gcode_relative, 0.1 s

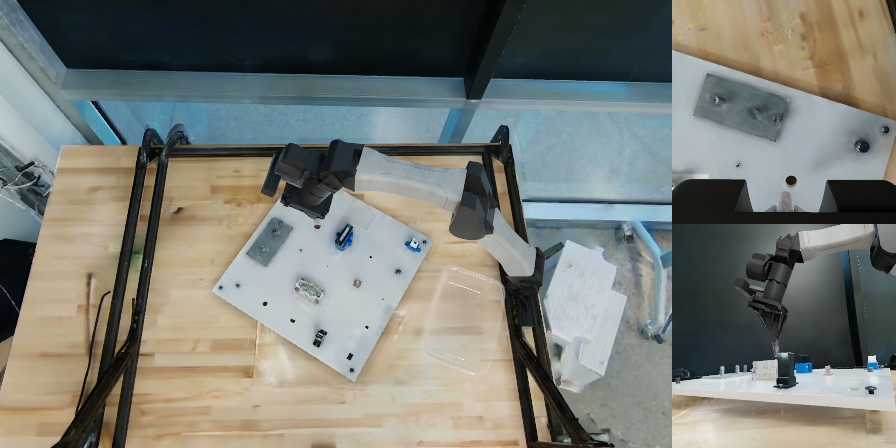R 482 -138 121, 37 -9 -93, -25 -97 0, 13. Camera 453 292 1071, -2 -39 -92, -100 1 1

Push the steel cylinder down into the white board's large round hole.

G91 G1 X-0.6 Y0.0 Z-2.1 A0.0 B0.1 C-0.2 S0.0
